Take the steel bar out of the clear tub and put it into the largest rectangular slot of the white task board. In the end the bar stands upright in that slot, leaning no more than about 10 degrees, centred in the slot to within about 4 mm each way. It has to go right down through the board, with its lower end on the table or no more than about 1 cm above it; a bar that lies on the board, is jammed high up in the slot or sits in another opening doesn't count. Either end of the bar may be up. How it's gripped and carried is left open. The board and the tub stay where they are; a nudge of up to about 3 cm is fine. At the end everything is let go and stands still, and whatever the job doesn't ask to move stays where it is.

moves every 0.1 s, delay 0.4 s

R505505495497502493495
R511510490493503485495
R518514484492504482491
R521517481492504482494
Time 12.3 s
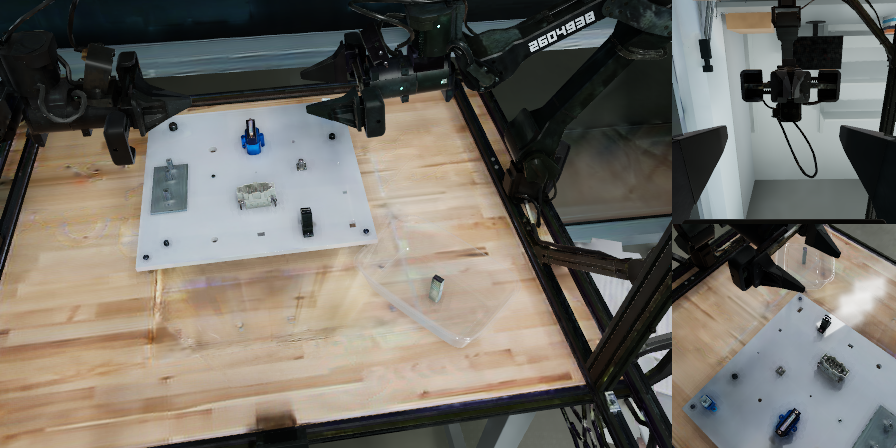C548 R488627424402508484515498401080

R523518480492504482491
R523518481492504482494
R523518479491504482492
R523519480492505482495
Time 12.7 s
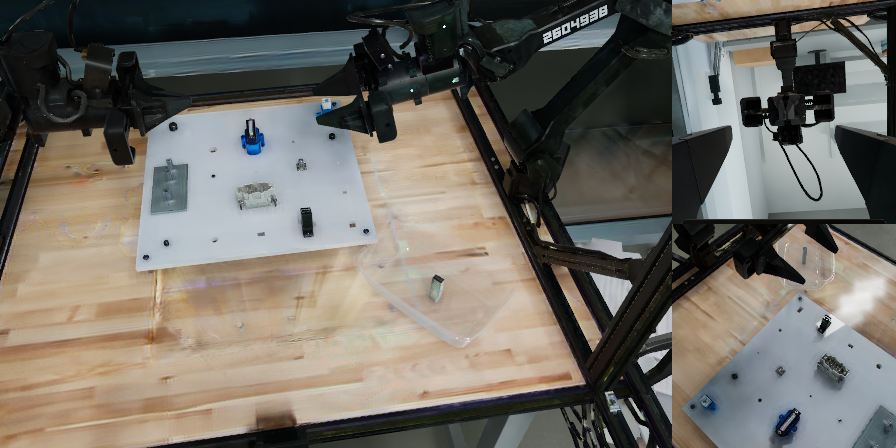C548 R493631419404525487510489401072

R524520480492505482492
R524519479492504482494
R523520479492504482491
R523520479492504482494
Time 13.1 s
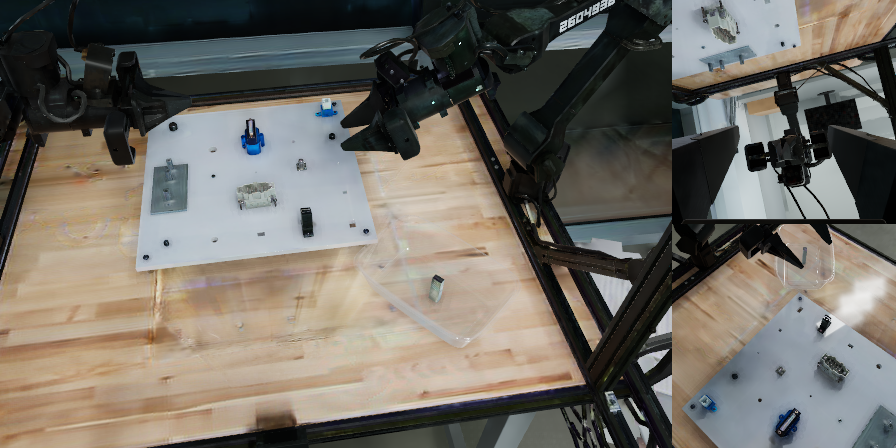C548 R502638411413547489500477403062

R523520479491504482491
R523519479491504482494
R523520480492504482492
R523521480492504482495
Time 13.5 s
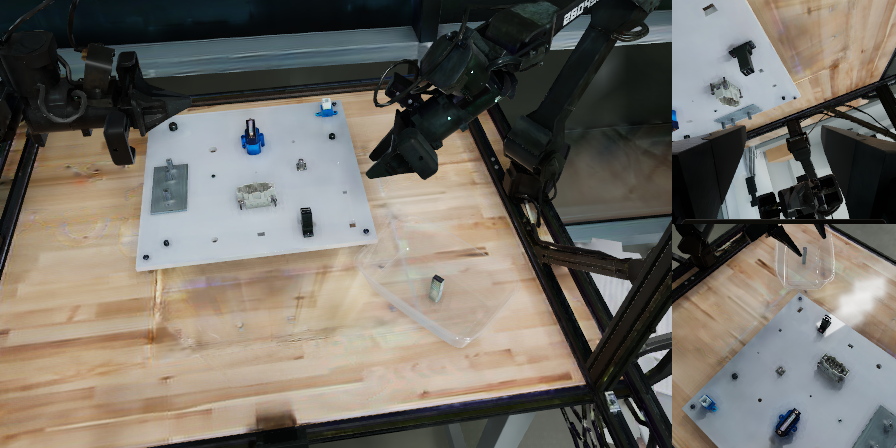C548 R512646403426566489487469406052

R523521480492504482492
R522522479492504481494
R521522481492504482495
R519521483492503484500
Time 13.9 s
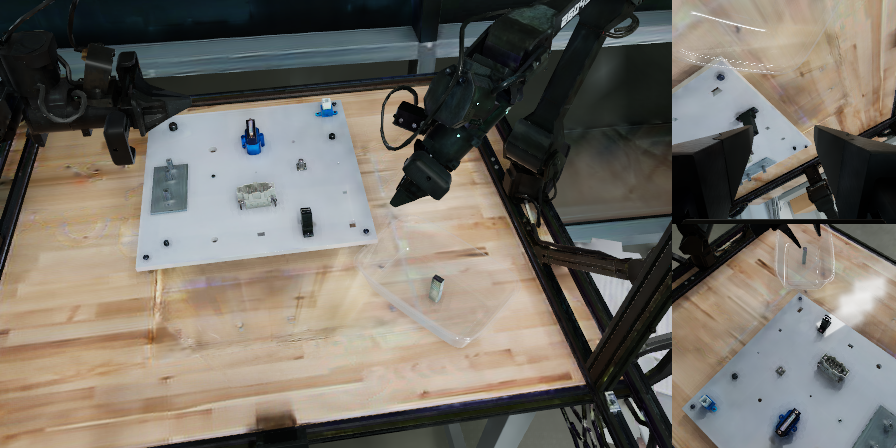C548 R521653395443581485473464411042

R513516489495502489500
R510513492496502490500
R509513493496502490500
R508513493496502491500
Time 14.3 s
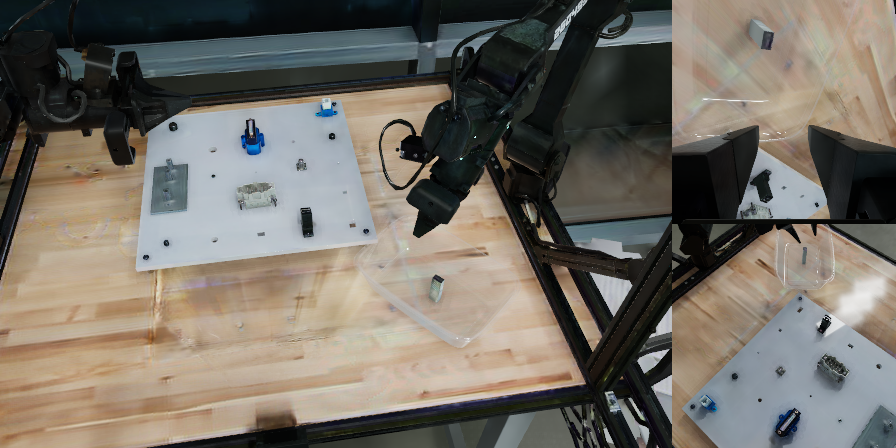C548 R530662388464591479458464417034

R507511494496502492500
R504506496498501495500
R503506498498501495500
R502506499498501495500
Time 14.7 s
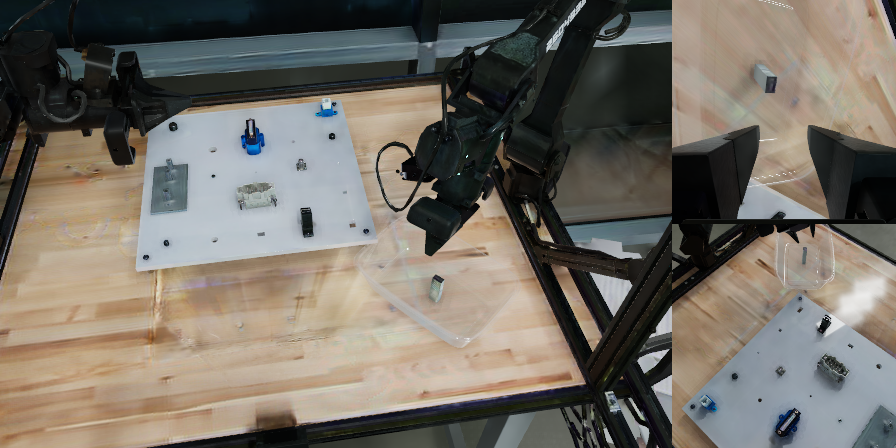C548 R534668384477594474450466421034

R502507499497502494500
R502507499497501494500
R502506499498501494500
R502506499498501494500
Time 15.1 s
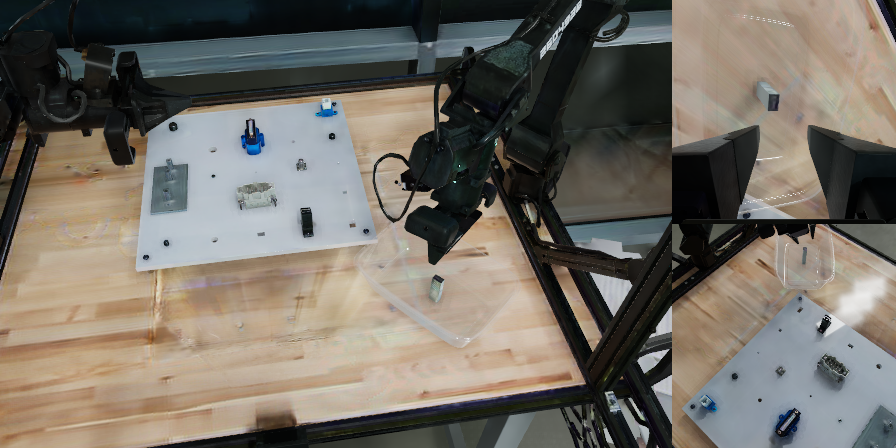C548 R535670383483594472446467423034

R502504499498501496500
R501502500
hold
hold
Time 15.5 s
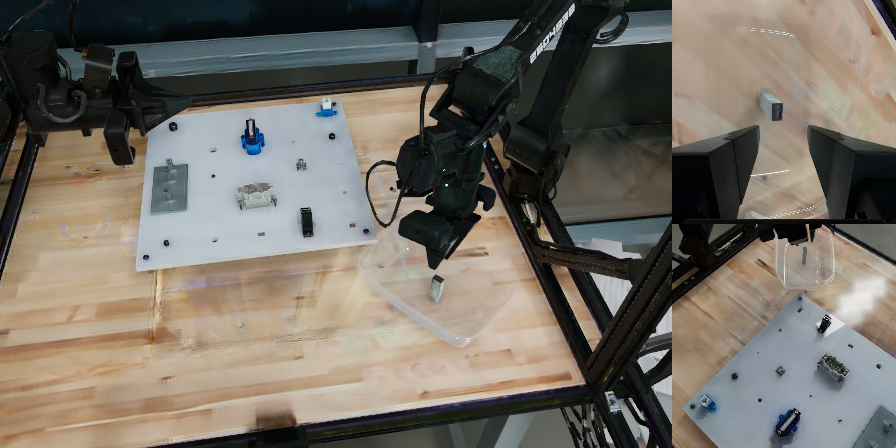C548 R536673383491594468441469425034

hold
R500504499507500498500
R501508499514500497500
R500509499517500496500
R500509499516500496500
R500509499516500496500
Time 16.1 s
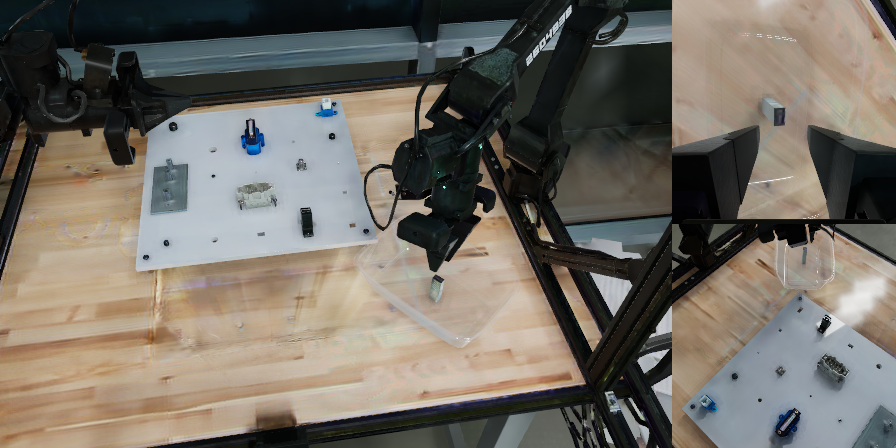C548 R536673383493595468440470426034

R501510499517500496500
R500509499510500497500
R499508500503500499500
R499507501
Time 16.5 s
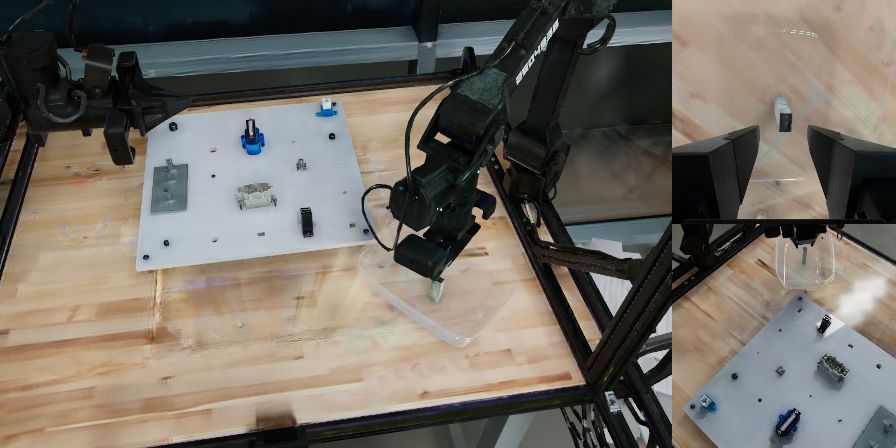C548 R537677382498599490440490421034

R500506501
R500506500
R500505500500500500494
R501506500501500500494
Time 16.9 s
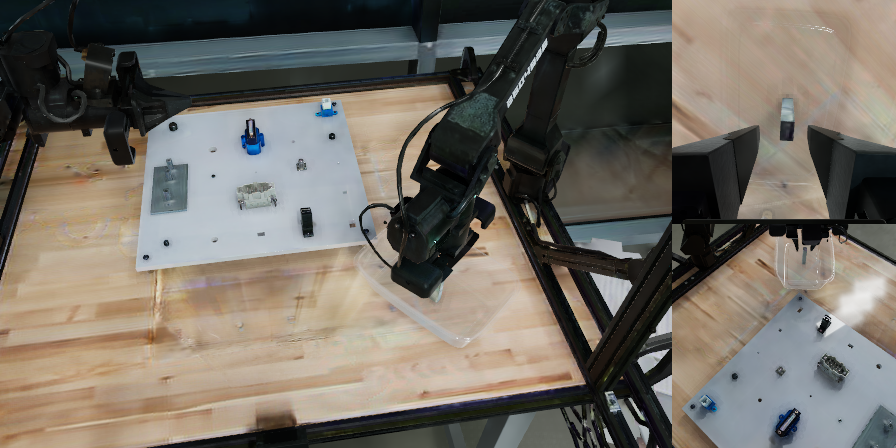C548 R537681382500600501439501421034

R500504500
R500502500500500500471
R500500500500500500472
R500500500500500500484
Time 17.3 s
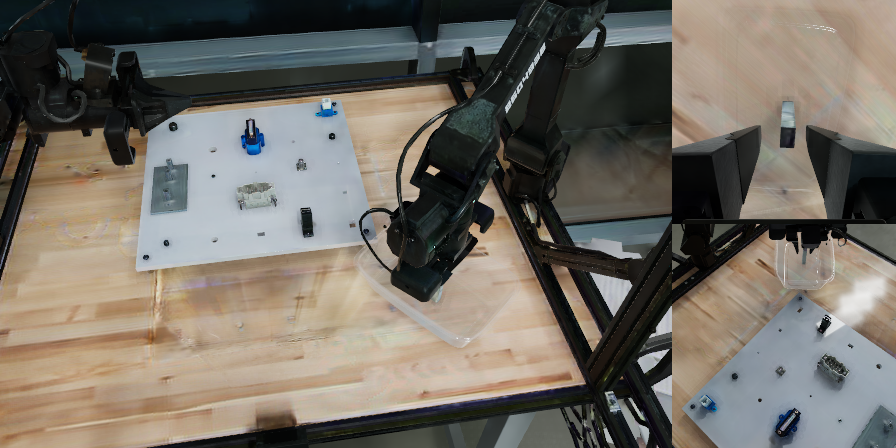C548 R537683382500600501439501421030

R500500500500500500491
R500500500500500500491
R500500500500500500491
hold
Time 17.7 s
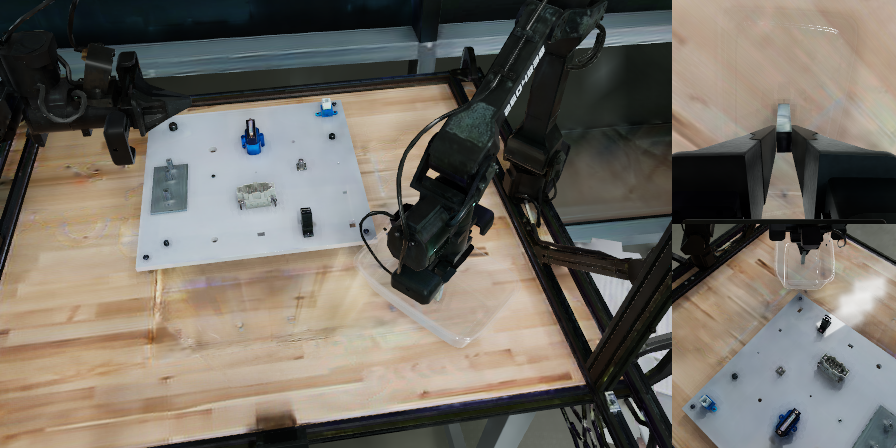C548 R537683382500600502439502420010

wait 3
R499484502
R498468503
R492455509497507501490
R487452516493513503490
R479459526491517504490
R473467532491518504490
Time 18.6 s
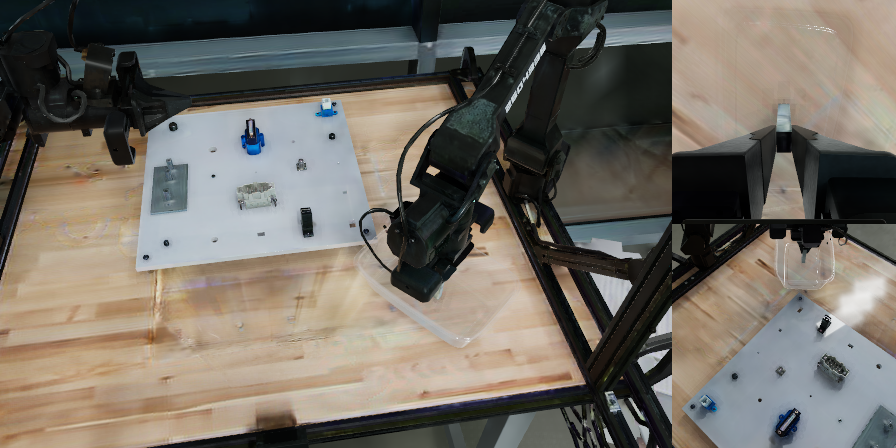C548 R536678383501600502439502421010

R473481532493516503491
R475490529494513503491
R477496526494511502490
R477501526494511502490
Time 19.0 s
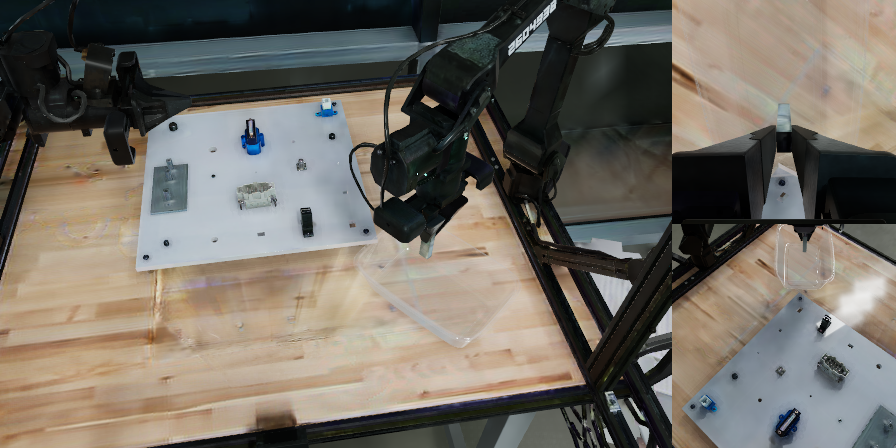C548 R530663390496600493426493433010

R477506527494512502491
R478508527494512502491
R480511523494511503490
R484514519495510503491
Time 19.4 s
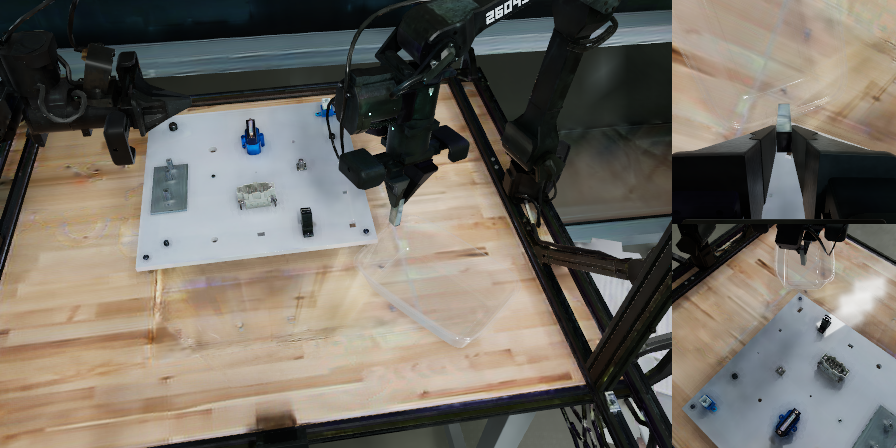C548 R520659401491599486415485450010

R488514515496509502491
R490511512497507501490
R494507507498504500490
R497507504498504501490
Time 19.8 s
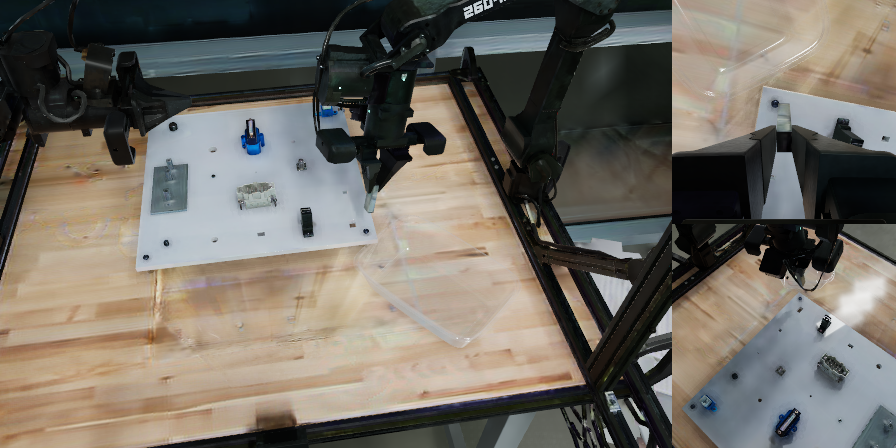C548 R511663411485597479409479465010

R499509503497505501490
R499509502497506501490
R498506502498505501490
R499505502498504501491
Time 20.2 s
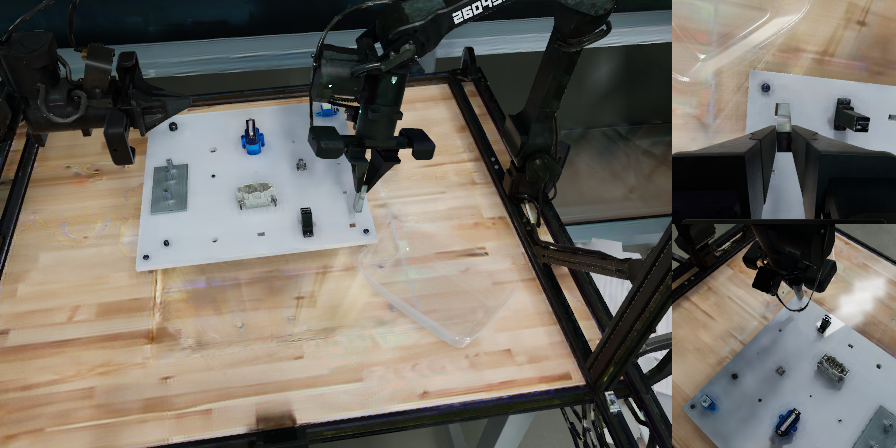C548 R508667415482596477406476474010

R499505502498503501490
R499505502498503501490
R499505502499504501490
R499503501
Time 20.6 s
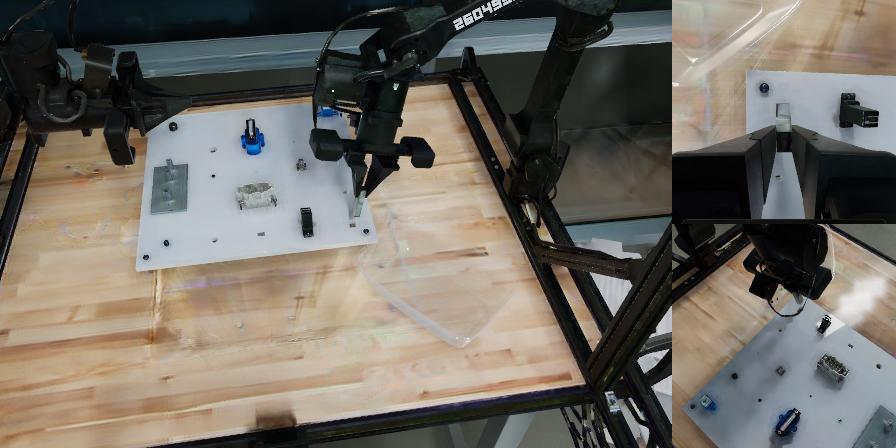C548 R508671416479595475405474482010

hold
hold
hold
hold
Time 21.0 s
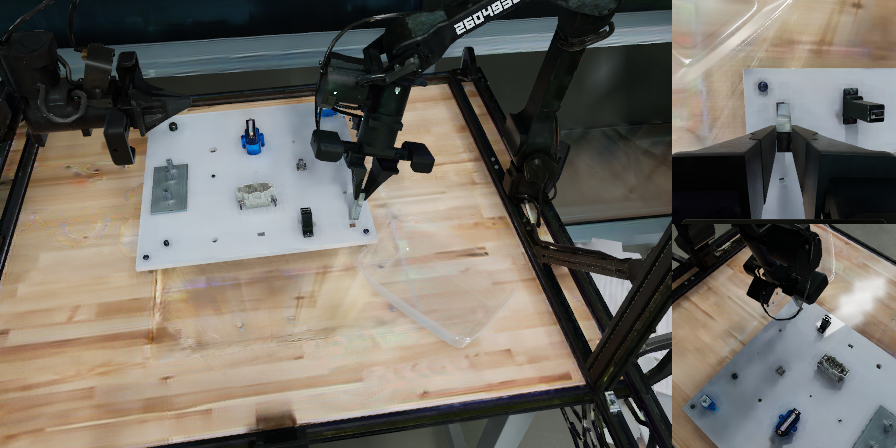C548 R507673416477594474405473488010

R498505501
R496511502
R496513500
R498511499
R500508499
R501504501
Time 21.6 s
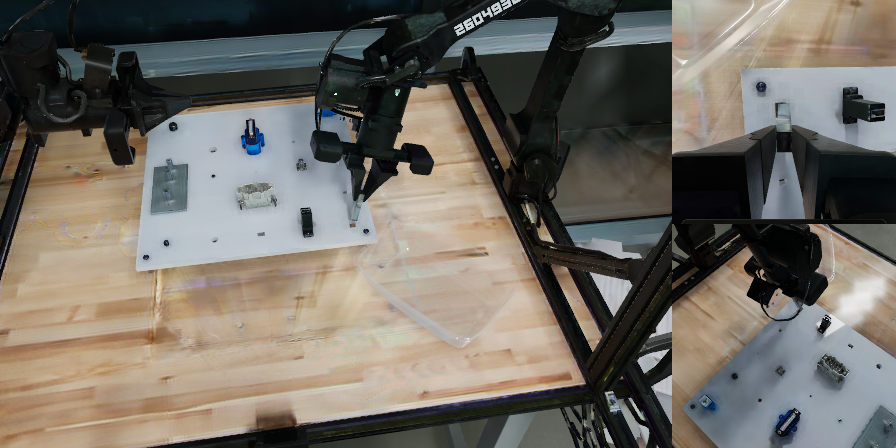C548 R507674417476594474405473488010

R503503503
R505501505
R505501506
R505502506
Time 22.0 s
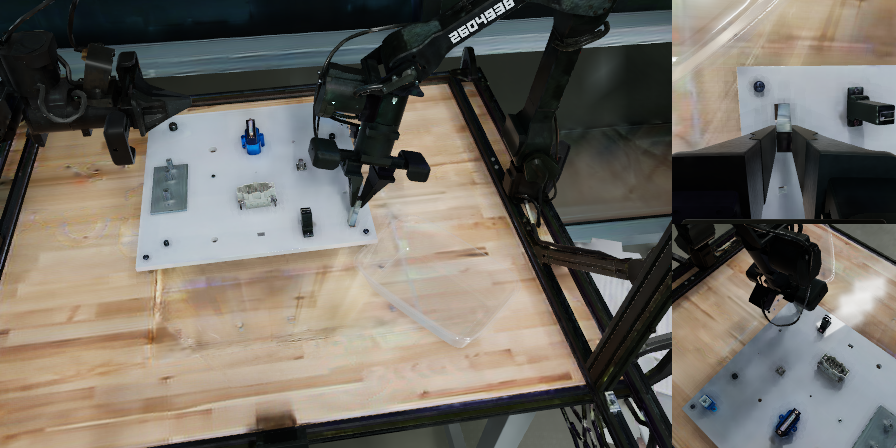C548 R506677417476593474405472487010

R502503503502500498490
R500505501503500497490
R498505499507500493490
R497505498511501490490
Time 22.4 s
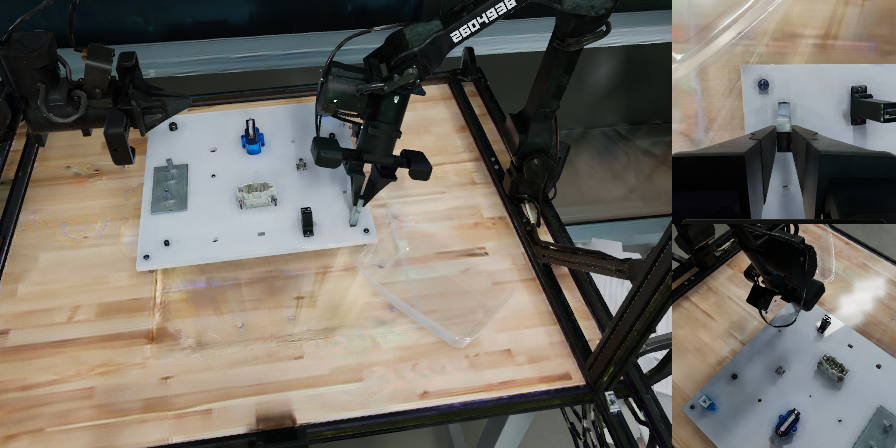C548 R507677418476593473405472487010

R496504497512501489490
R497504498511501489490
R498503499507501493490
R498504499506501494490
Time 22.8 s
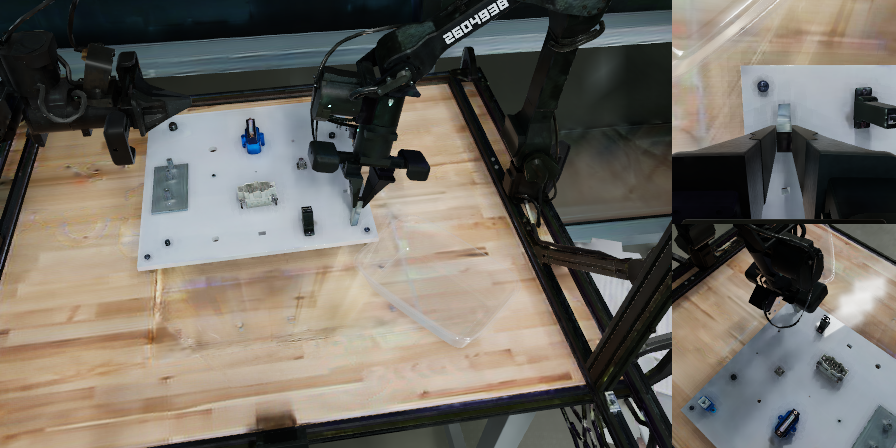C548 R507678417482596479404478485010

R498506498507500494490
R497507497508500493490
R497506497505500495490
R498503499
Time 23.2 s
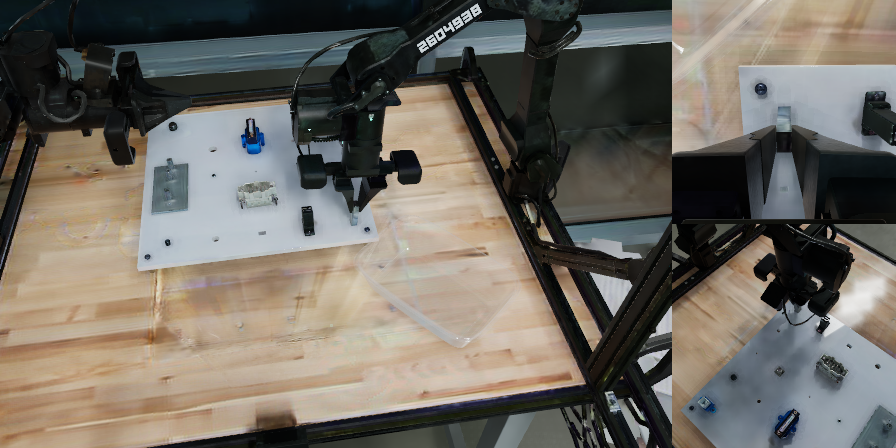C548 R506680416494599492402492483010

R499503500
R499503500
R500504500
R500500500
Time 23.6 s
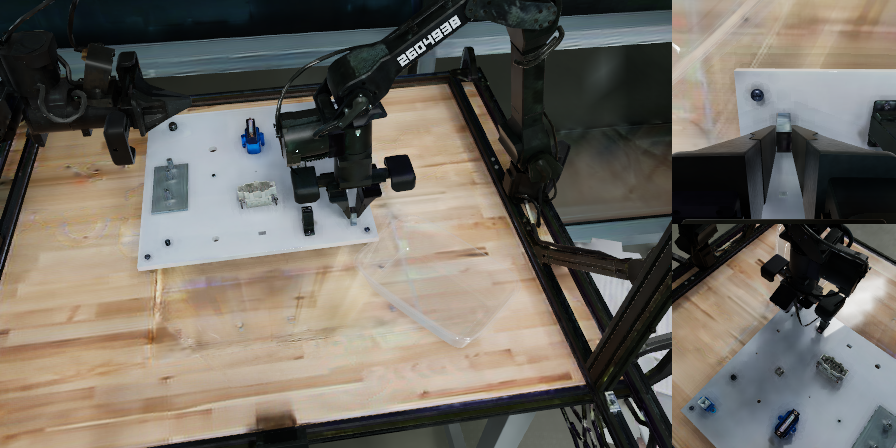C548 R505682415502600501401502483010

R500500500
hold
hold
hold
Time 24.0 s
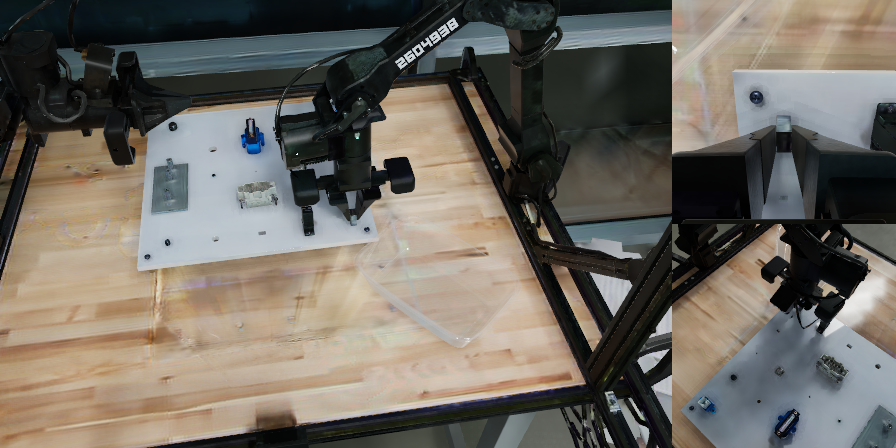C548 R505683415502600501401502483010

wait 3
R500502500
R500504500
R500504501500500500522
R500502500500500500522
R500500500500500500518
hold
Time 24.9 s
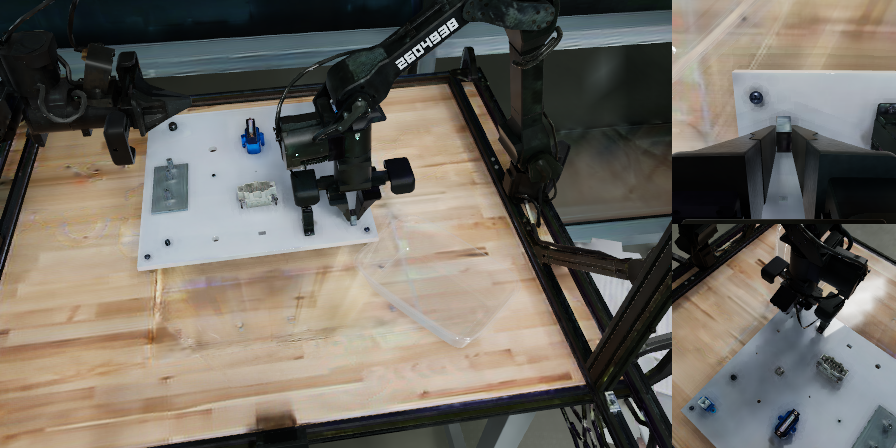C548 R505683415502600501401502483010

hold
hold
hold
R500490500
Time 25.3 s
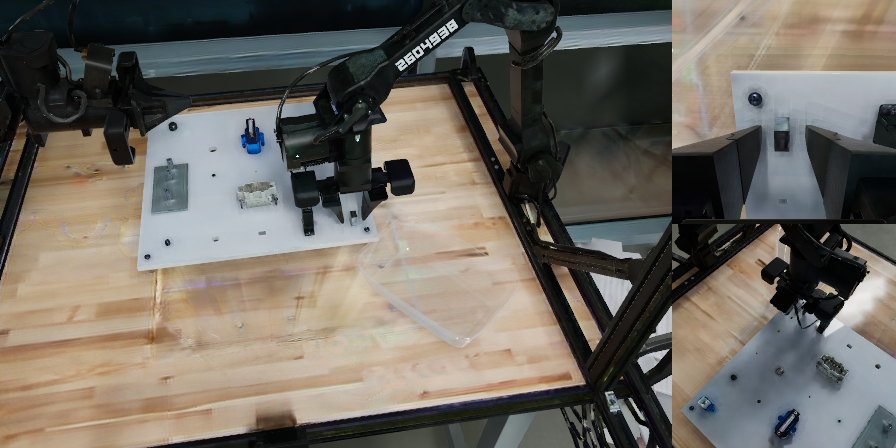C548 R505684416501600501401502483031

R500478500
R499464500
R499456500
R499459500
R501465500
R500481500
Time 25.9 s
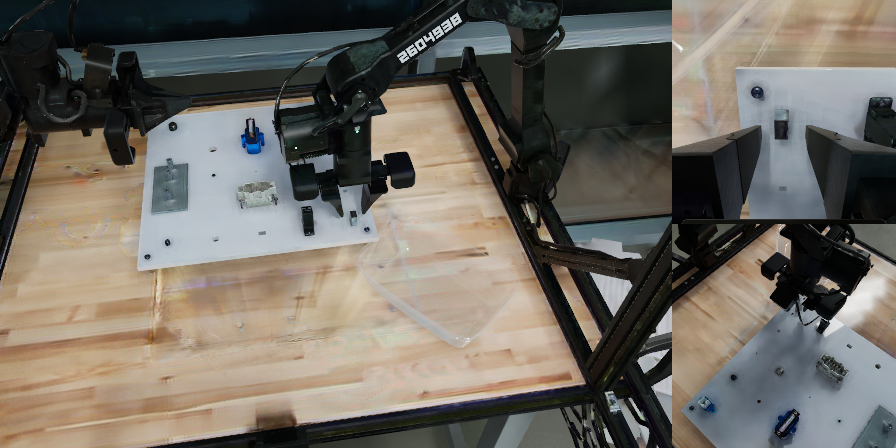C548 R505677415501600501401502483031

R500493500
hold
hold
hold
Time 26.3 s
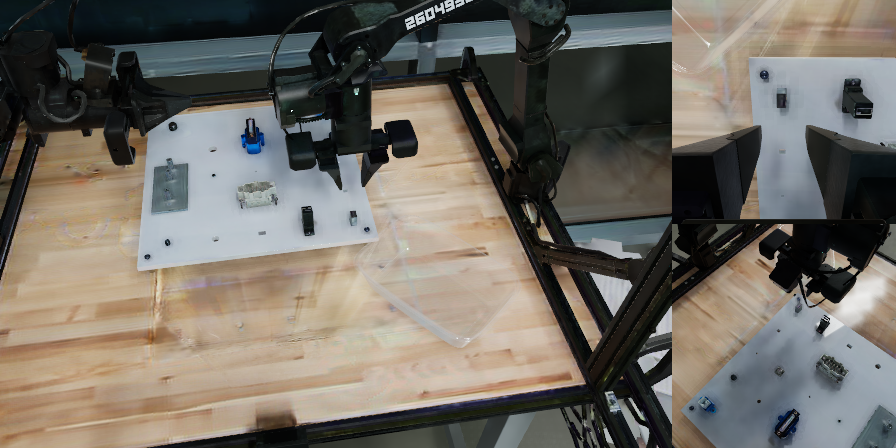C548 R505663415502600501401502483031

hold
hold
hold
hold
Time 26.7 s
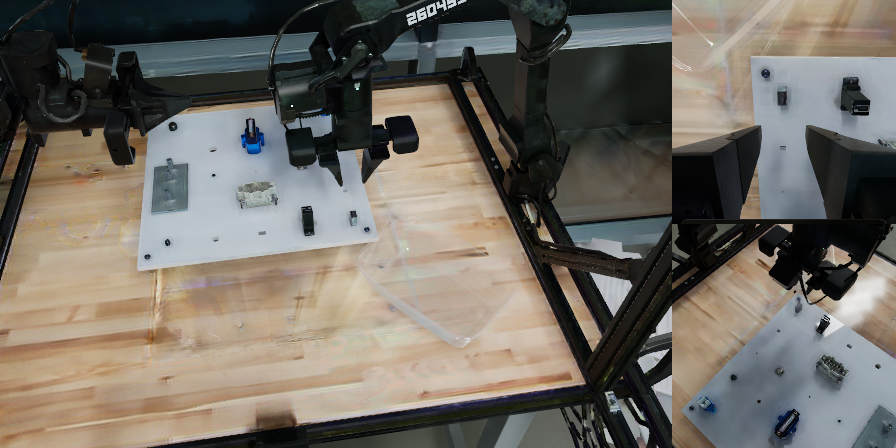C548 R504663415502600501401502483031

hold
hold
hold
hold
